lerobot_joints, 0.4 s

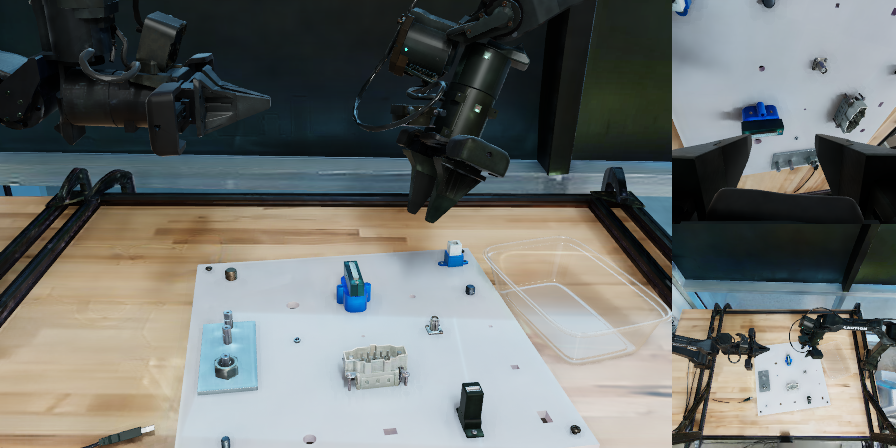R joints -19 93 71 -50 -25 -28, 359 -43 147, 38 33 -87, -27 93 24, 50. Camera 464 643 464, 0 -90 -44, -100 0 0
{"j1.pos": -18.6, "j2.pos": 93.2, "j3.pos": 71.4, "j4.pos": -50.3, "j5.pos": -25.4, "j6.pos": -27.5, "grip.pos": 62}

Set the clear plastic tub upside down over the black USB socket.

{"j1.pos": -26.8, "j2.pos": 94.5, "j3.pos": 73.1, "j4.pos": -62.1, "j5.pos": -25.8, "j6.pos": -39.6, "grip.pos": 63}
